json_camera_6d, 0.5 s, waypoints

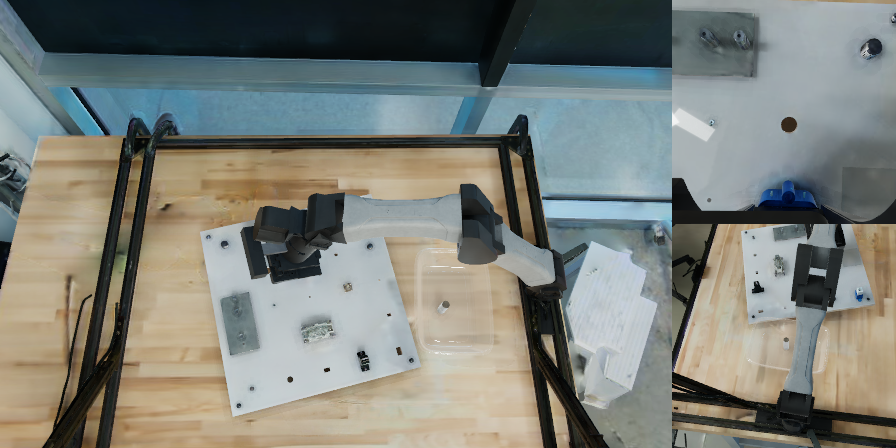R -71 74 1042, -37 37 85, -27 -92 28, 54. Camera 1072, 1 -39 -92
{"arm": {"position": [-0.071, 0.074, 1.042], "rotation": [-0.887, 0.128, -0.445, -0.272, -0.921, 0.278], "gripper": 0.054}}

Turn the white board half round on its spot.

{"arm": {"position": [-0.103, 0.097, 1.051], "rotation": [-0.759, 0.292, -0.582, -0.525, -0.804, 0.281], "gripper": 0.013}}
